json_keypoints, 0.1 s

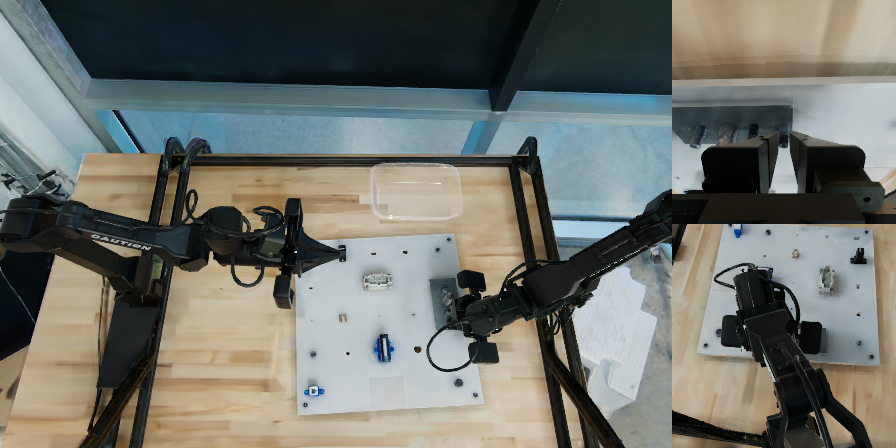R 237 72 52, 50 1 -87, -4 100 -1, 9. Camera 487 312 1042, 0 -43 -90, -100 -1 0
{"arm": {"points": [177.7, 69.8, 155.8, 237.8, 56.9, 51.7, 236.7, 86.3, 51.5]}}

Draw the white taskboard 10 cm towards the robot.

{"arm": {"points": [160.7, 69.4, 155.4, 219.9, 60.4, 50.9, 219.3, 80.4, 50.8]}}
